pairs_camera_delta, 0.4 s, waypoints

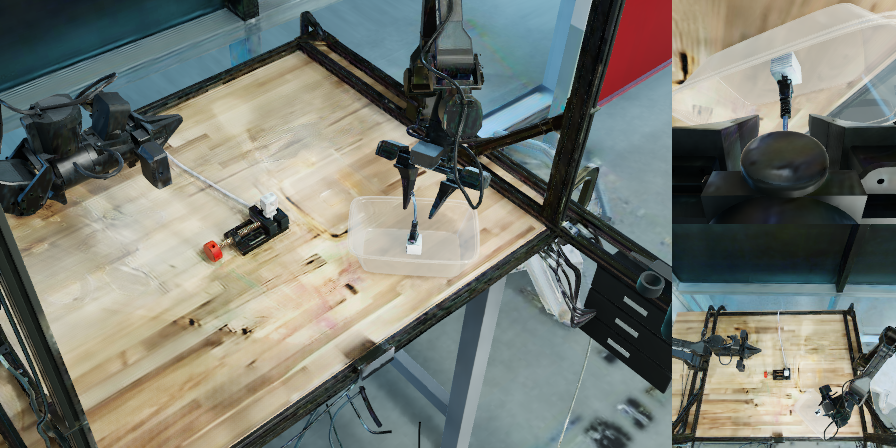R 139 -28 1364, -28 93 23, 88 34 -34, 43. Camera 1035, 0 -70 -71

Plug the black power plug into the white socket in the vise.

position x=-8 y=+40 z=+16 rotation rx=+0.2 ry=-0.1 rz=+0.0 grip=-1
